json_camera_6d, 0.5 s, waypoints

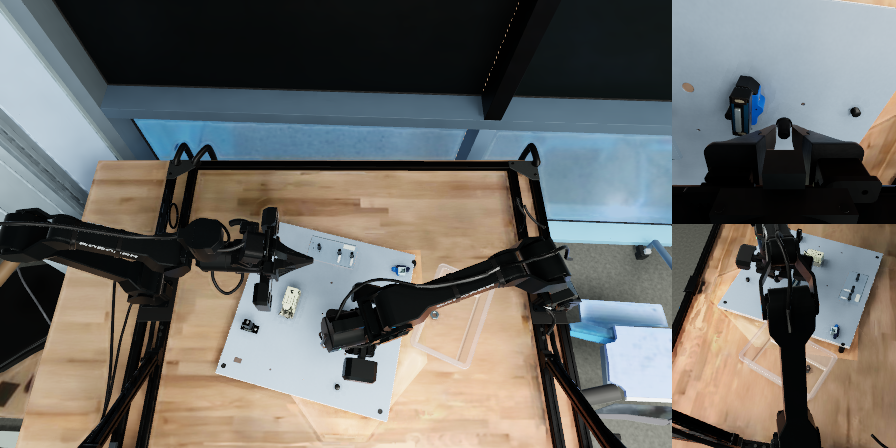R 37 236 939, -26 38 89, -13 90 -42, 15. Camera 1046, -1 -43 -90
{"arm": {"position": [0.037, 0.236, 0.939], "rotation": [0.958, 0.220, 0.183, -0.126, 0.899, -0.419], "gripper": 0.015}}

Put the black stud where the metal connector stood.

{"arm": {"position": [-0.026, 0.251, 0.950], "rotation": [0.961, 0.195, 0.194, -0.097, 0.899, -0.427], "gripper": 0.000}}
